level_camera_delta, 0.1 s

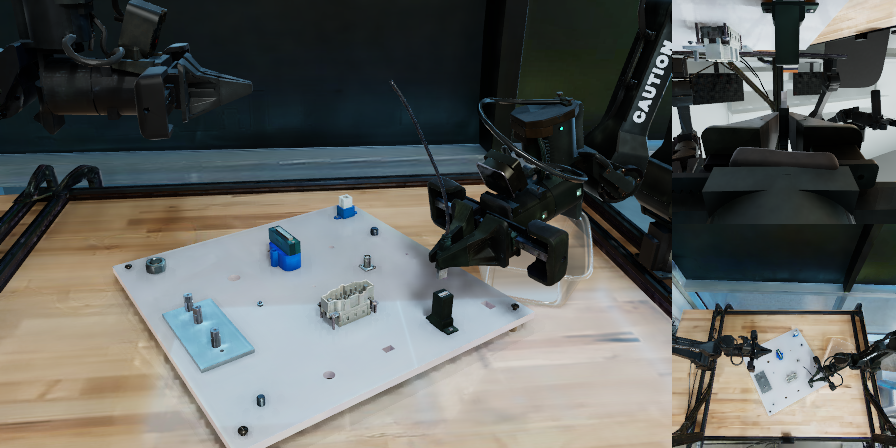R 113 312 552, -82 21 -53, 54 -1 -84, 7. Camera 428, 0 44 90, 100 0 0

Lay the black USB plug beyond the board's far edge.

R486499494502501496496
